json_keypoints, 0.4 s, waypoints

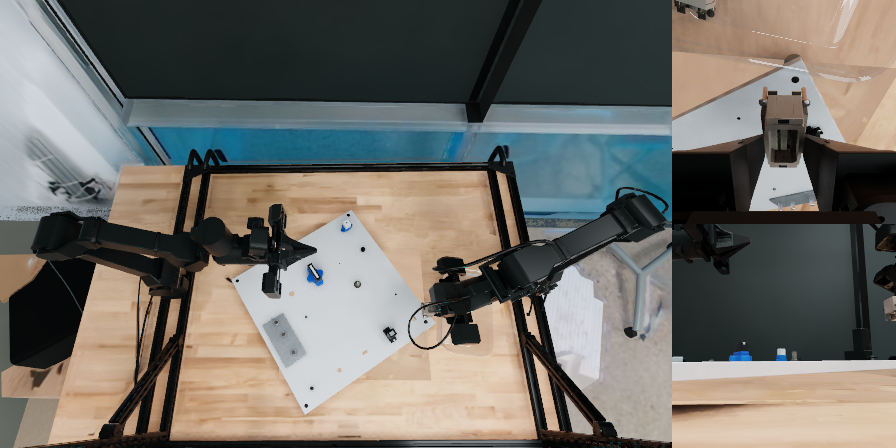R 259 87 127, 43 3 -90, -8 100 0, 27. Camera 478 300 1028, 2 -43 -90, -100 -1 -1
{"arm": {"points": [206.9, 83.4, 235.3, 260.7, 63.5, 127.2, 256.8, 110.7, 127.0]}}

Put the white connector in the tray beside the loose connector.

{"arm": {"points": [145.9, 64.9, 228.5, 199.6, 46.1, 121.5, 200.4, 80.1, 121.3]}}
